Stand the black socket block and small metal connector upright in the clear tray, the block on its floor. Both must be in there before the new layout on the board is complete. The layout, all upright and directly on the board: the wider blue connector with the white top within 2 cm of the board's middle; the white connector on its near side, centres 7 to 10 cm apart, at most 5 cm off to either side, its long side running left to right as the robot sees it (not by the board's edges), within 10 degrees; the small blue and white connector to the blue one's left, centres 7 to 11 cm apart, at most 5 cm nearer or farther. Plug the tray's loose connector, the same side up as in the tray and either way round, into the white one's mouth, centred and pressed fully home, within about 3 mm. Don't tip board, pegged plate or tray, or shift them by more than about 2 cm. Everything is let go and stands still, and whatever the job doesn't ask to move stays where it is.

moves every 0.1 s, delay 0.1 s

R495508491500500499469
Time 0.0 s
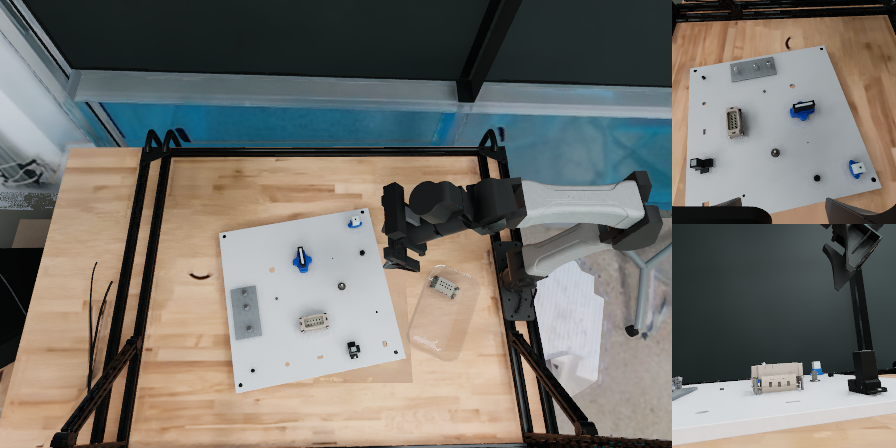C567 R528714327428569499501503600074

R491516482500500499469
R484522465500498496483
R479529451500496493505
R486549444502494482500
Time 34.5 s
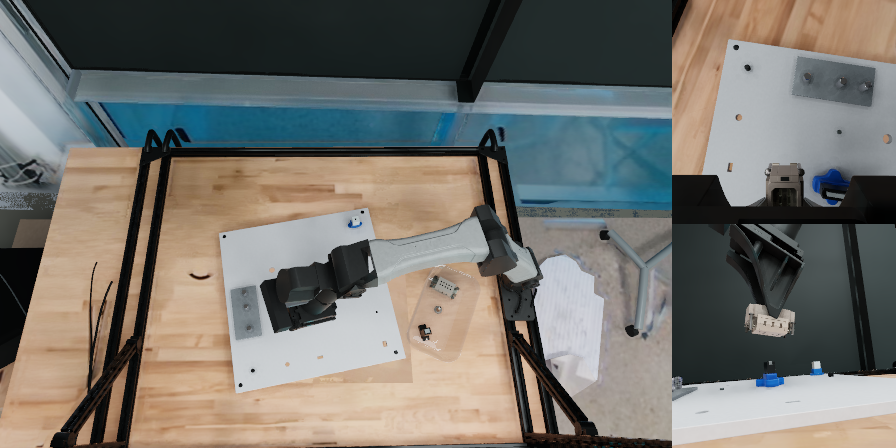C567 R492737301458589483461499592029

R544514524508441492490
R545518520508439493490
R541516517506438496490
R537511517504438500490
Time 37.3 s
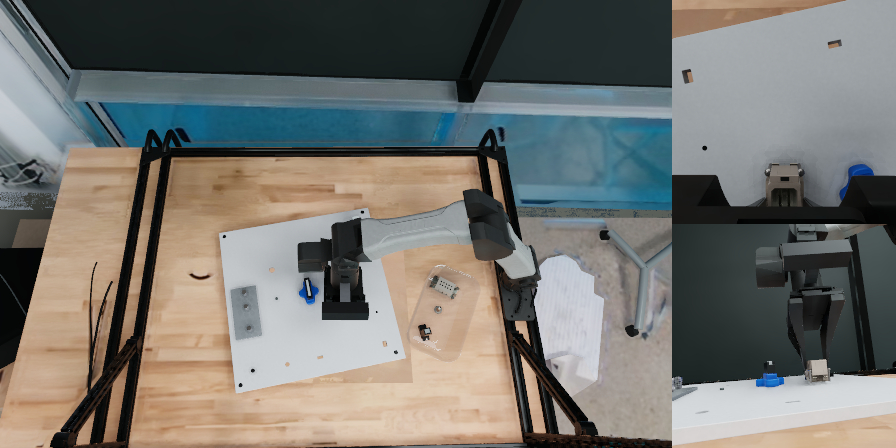C567 R509756317501594467400501502040

R502477500499500506507
R508461511499507506500
R515446522499515507500
R512448541499529509500
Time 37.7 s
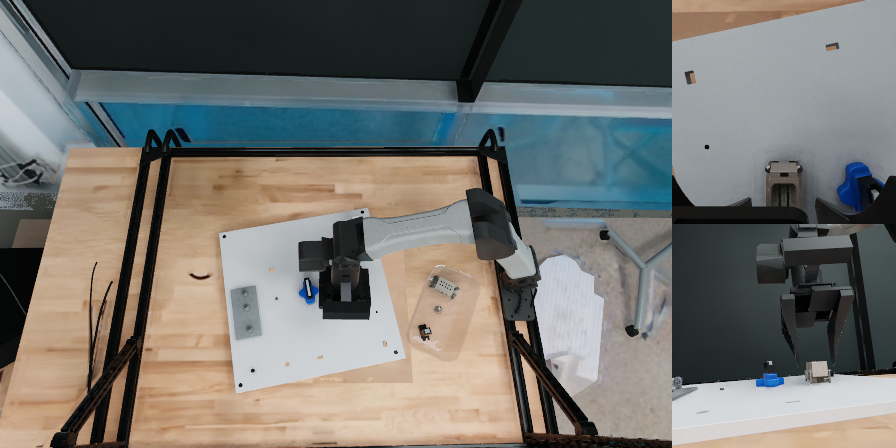C567 R509751317497594467400498504057

R507460557498542510500
R507481562497551507489
R505494558496554506489
R505498550495555506500
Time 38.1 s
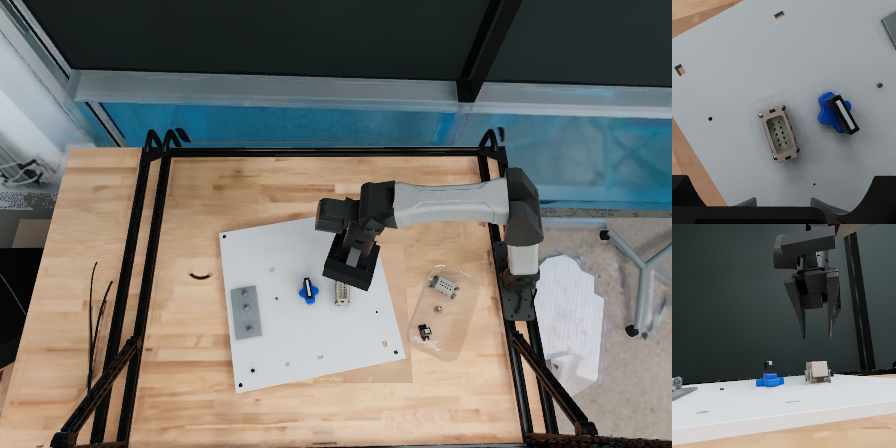C567 R513743332481594470408494539045

R503495546495555508500
R502491548496556510500
R502489553497557511500
R503490554498552511500
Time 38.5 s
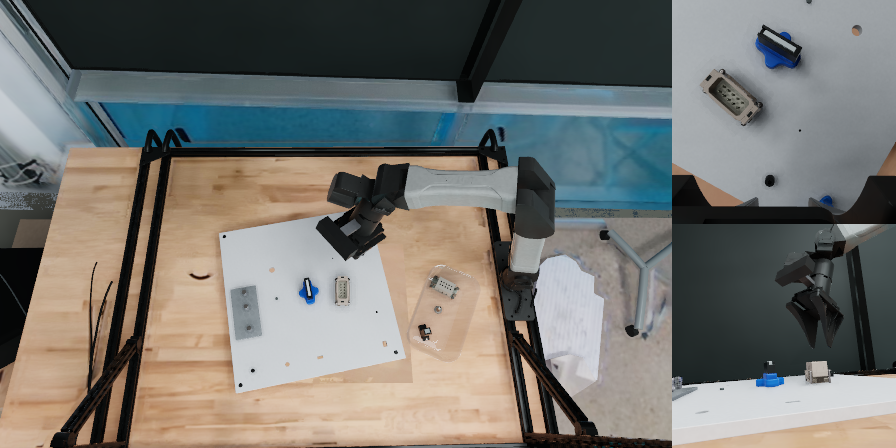C567 R518745346469593481440496580044

R505492553498546511500
R505494539498532508500
R504496526498521505500
R501494513499512505500
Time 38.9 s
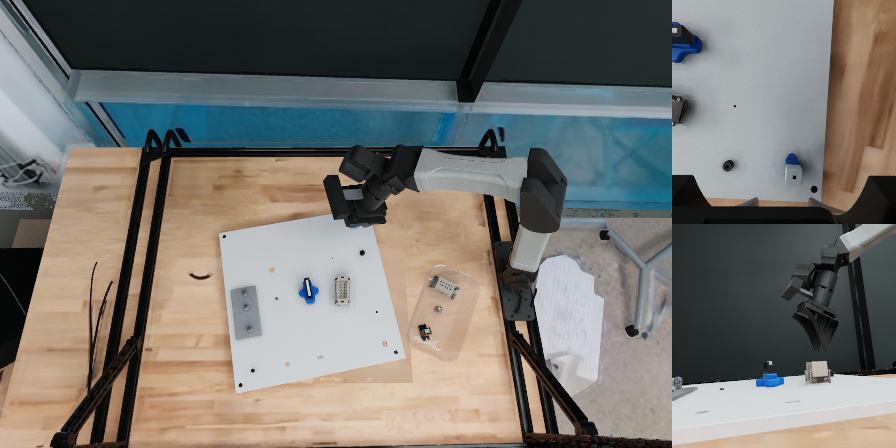C567 R521746361461592496479496598044

R499494507499507505500
R498494504500504505500
R499494503500503505500
R499494503500503505500
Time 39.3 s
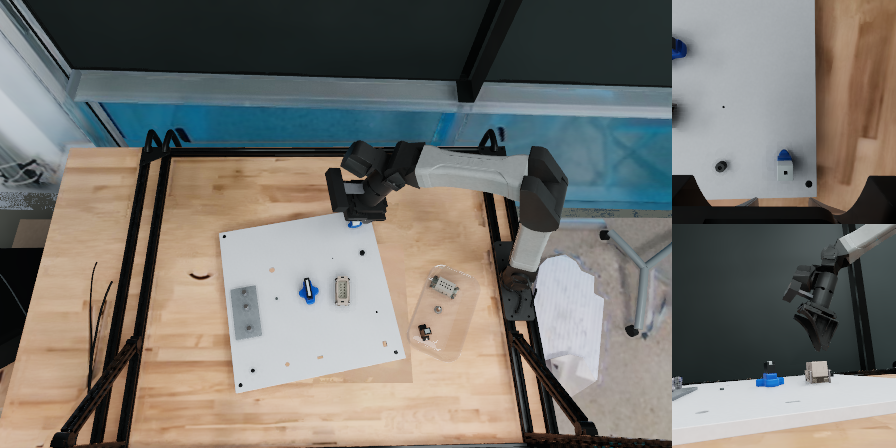C567 R521746361460592496482496598044

R499494503500503504500
R499493503500503504500
R499493503501502504500
R500494503501501503500
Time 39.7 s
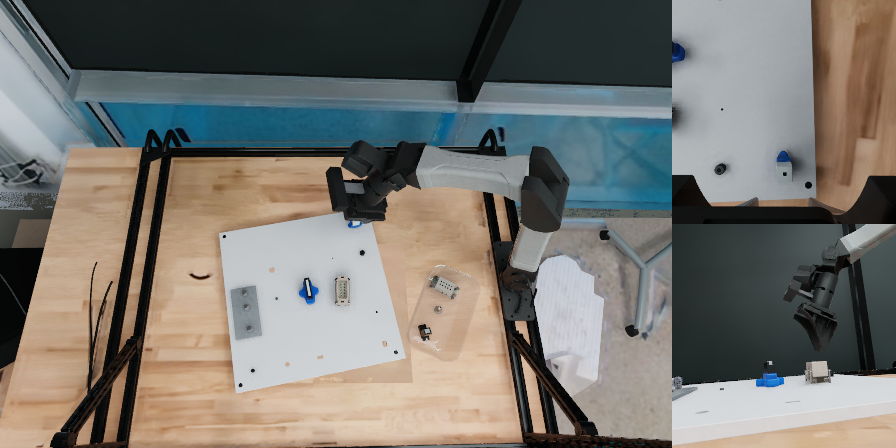C567 R521745362458591498484495599044

R500498501
hold
R501502500
R501502500
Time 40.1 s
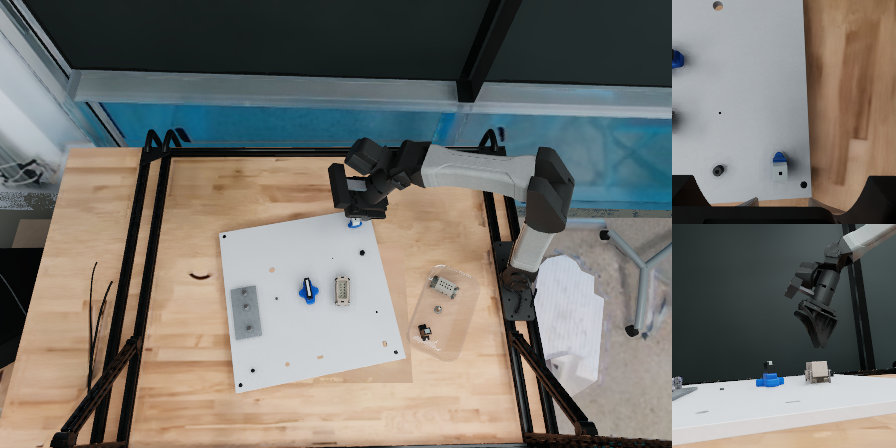C567 R520744362456590498485494599044

R501502500
R501502500
R501502500
R501502500
R501502500
R501502500
R497511497498497496500
R493520493497495493500
R488530493496494491500
R484535492496494490500
R488529494497496492500
R491523494498497495500
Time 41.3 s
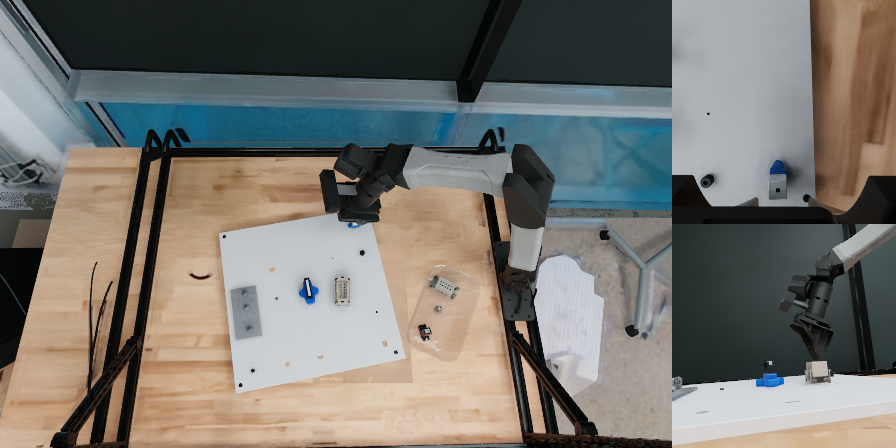C567 R519753363464593495484499599044

R493511494499497497500
R493505495
R492502495
R492501495
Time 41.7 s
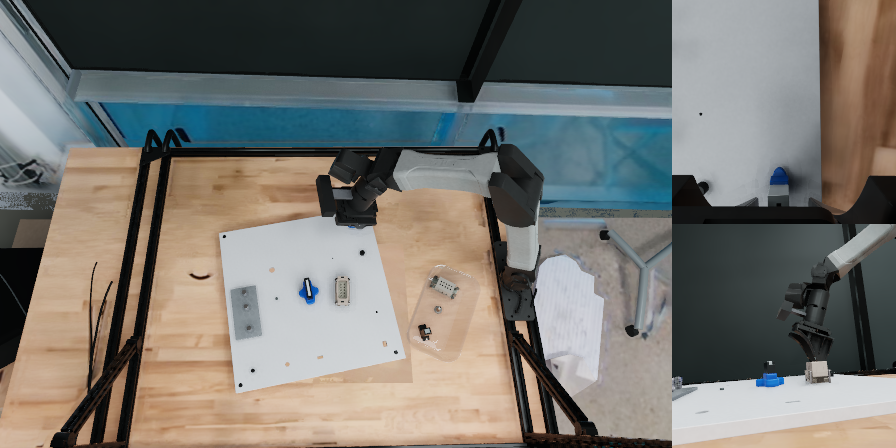C567 R519757362467594494484501599044

R492501495
R492501495
R495502496
R498501497
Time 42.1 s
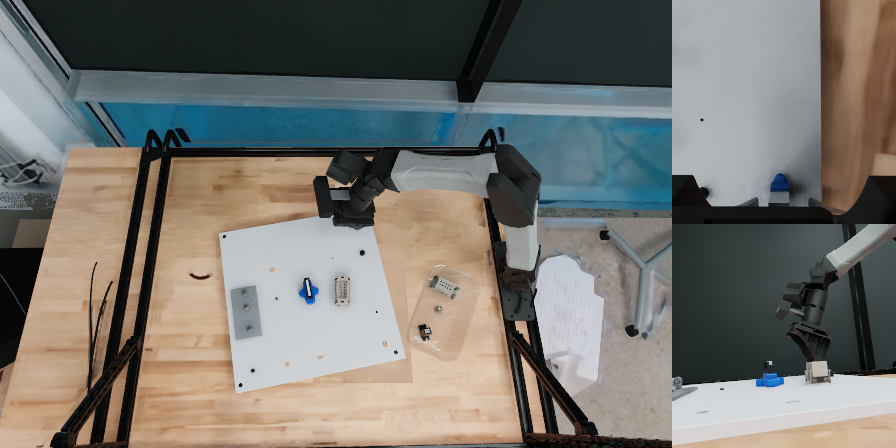C567 R517757362467594494483501598044

hold
hold
hold
hold
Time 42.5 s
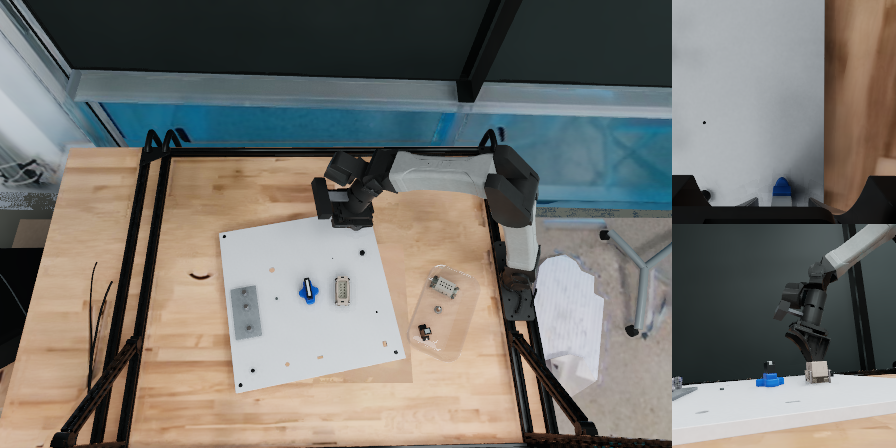C567 R516757361467594493482501598044

hold
hold
hold
hold
R500501500500500500460
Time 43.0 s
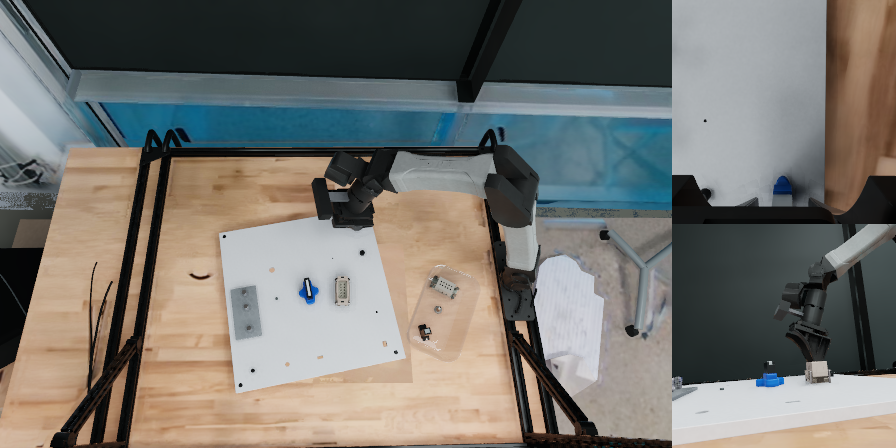C567 R517757361468594493481501598044

R500500500500500500460
R500500500500500501469
R500500500500500501487
R500500500500500501487
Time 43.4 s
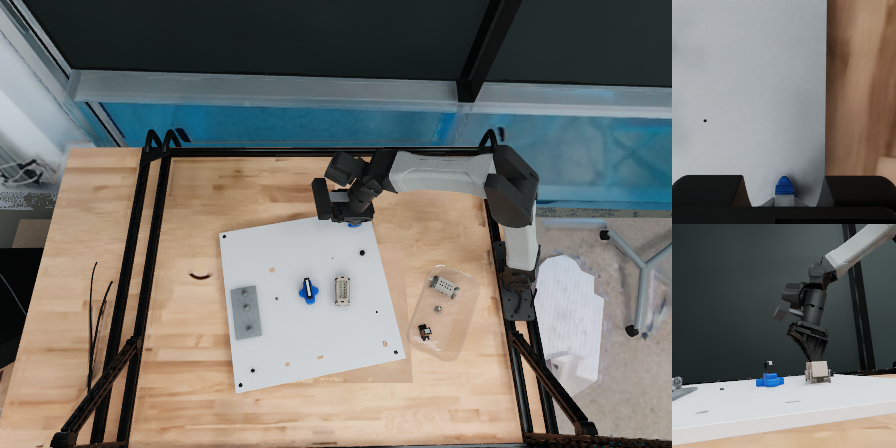C567 R517757361468594493481501598014

R500500500500500500487
R501488497501500504490
R501476495502499507490
R495458479502500507490
R487441464503501508490
R480447443502502506490
R476459431500504504490
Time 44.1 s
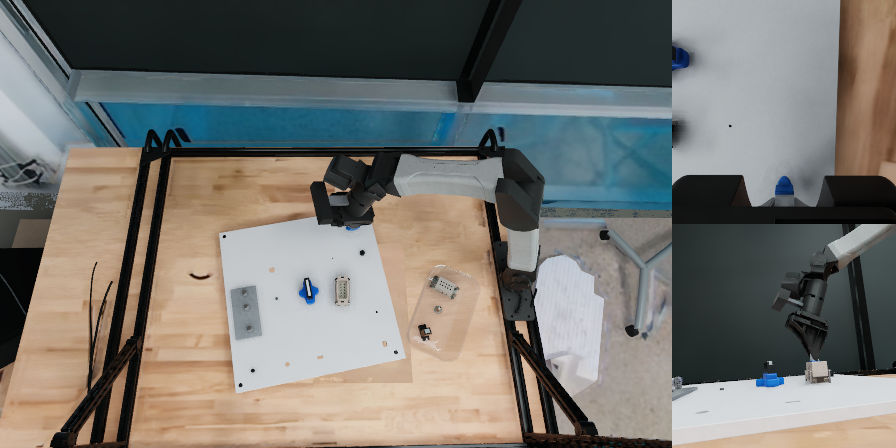C567 R512748352463593493477498597014

R480471428499506502490
R484478429498508500490
R483482433498510500490
R481487434498510499490
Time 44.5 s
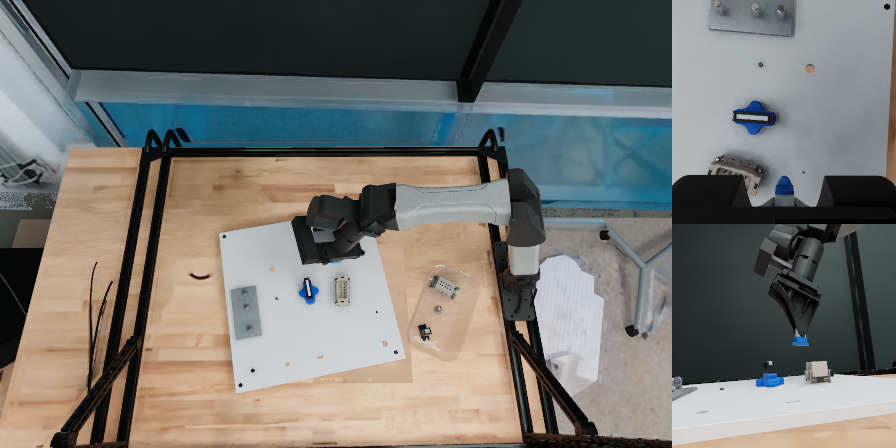C567 R504739329459591490474498596014

R482492433498510498490
R482494432498510498490
R478508439497510501490
R473522446497510504490
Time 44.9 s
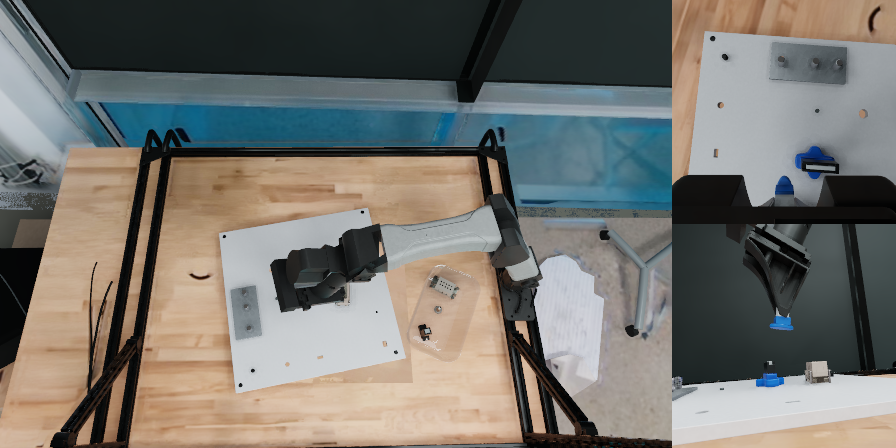C567 R494736304456589488474500597014

R481539471499509499490
R483547489501509496490
R486538501502508496490
R487525504502507499490
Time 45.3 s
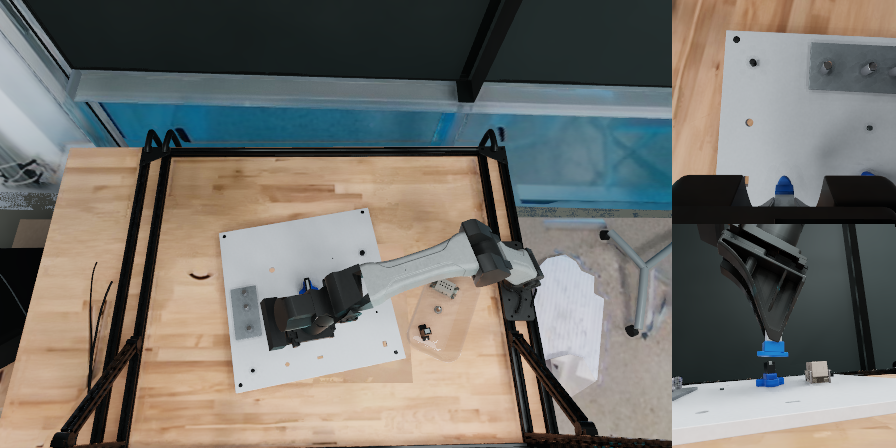C567 R492749292462592489476502597014

R494515506501505499490
R500512507501504497490
R500509507500504498490
R500509507500504498490
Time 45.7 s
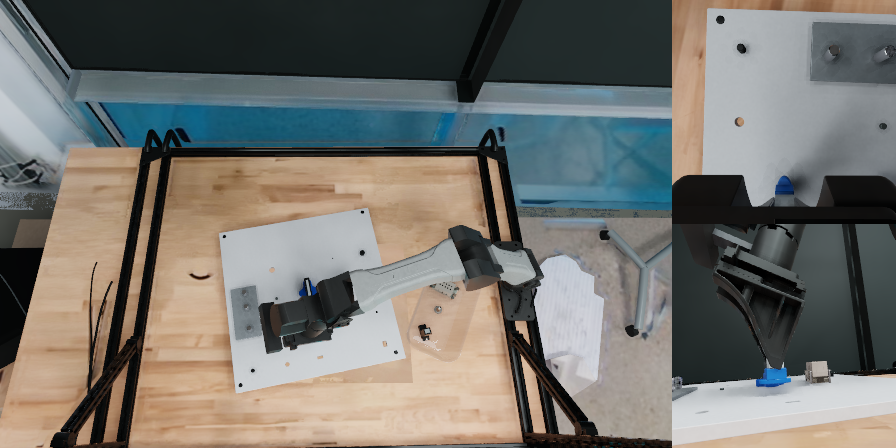C567 R492755292466594491477501597014

R499507507500504498490
R499506507500504498490
R499506507500504498490
R499504506500503499490
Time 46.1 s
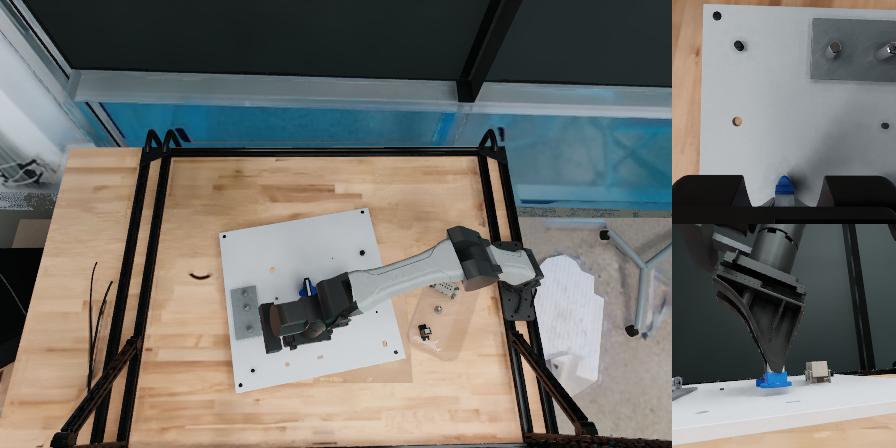C567 R492756293467594491478501598014

R499501503
hold
hold
hold
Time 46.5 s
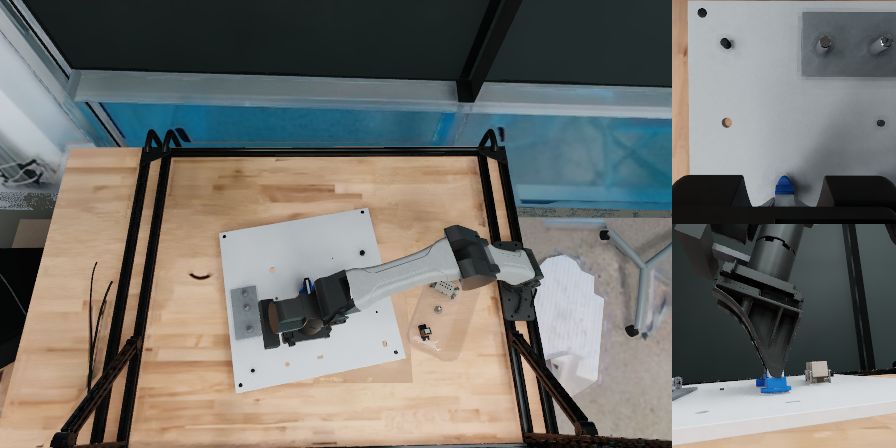C567 R492757294467594492480502598014

hold
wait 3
R500498500500500500528
R499497500500500500528
R501485501500500503526
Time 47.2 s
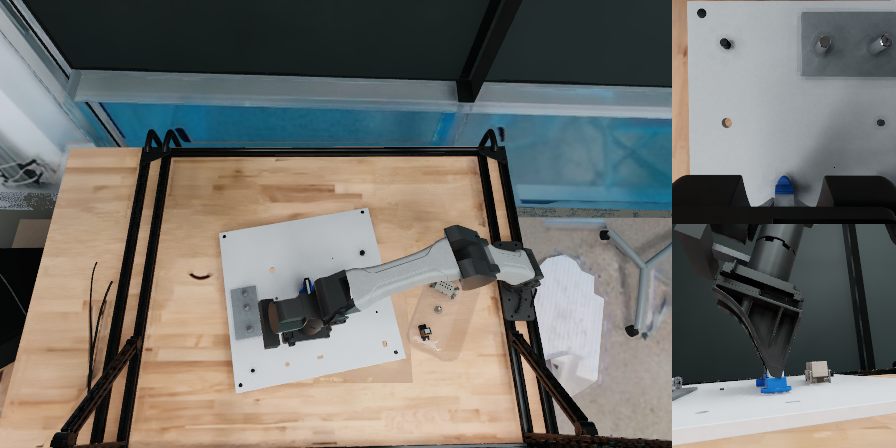C567 R492757294467594492481502598036

R503472501499500505505
R515455507500503506500
R527437512500506507500
R543437518500511509500
